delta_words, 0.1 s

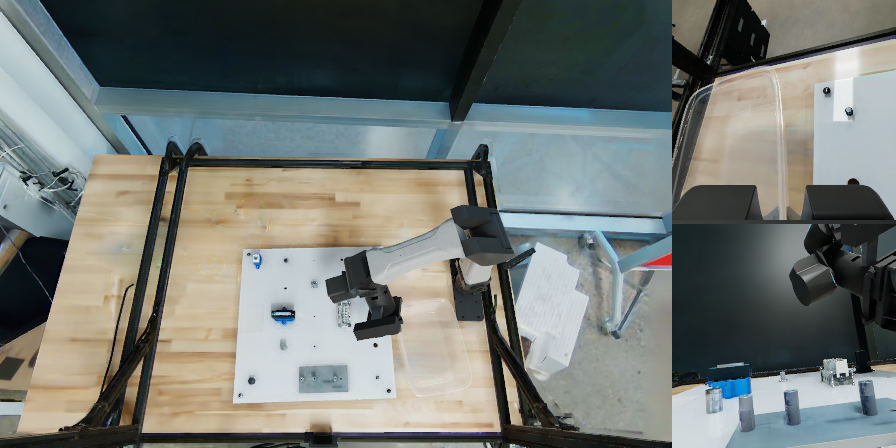R 176 984 164, 40 65 -65, -89 44 -11, 5. Camera 1063, 3 91 40, 100 -3 0

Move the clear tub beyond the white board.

R left 22 up 38 cw 15 tipright 1 close 5
